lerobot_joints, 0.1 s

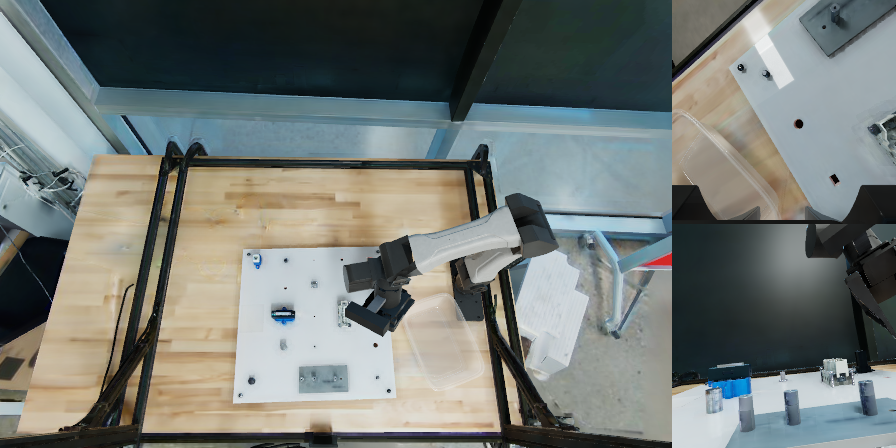R joints 11 85 60 -62 -28 -43, 212 95 99, -4 48 -88, 81 -50 -31, 38. Camera 378 291 1063, -3 -40 -91, -100 0 3
{"j1.pos": 10.7, "j2.pos": 85.0, "j3.pos": 60.5, "j4.pos": -62.2, "j5.pos": -28.4, "j6.pos": -43.2, "grip.pos": 52}

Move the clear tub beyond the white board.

{"j1.pos": 9.6, "j2.pos": 95.1, "j3.pos": 67.2, "j4.pos": -78.6, "j5.pos": -43.8, "j6.pos": -85.4, "grip.pos": 51}
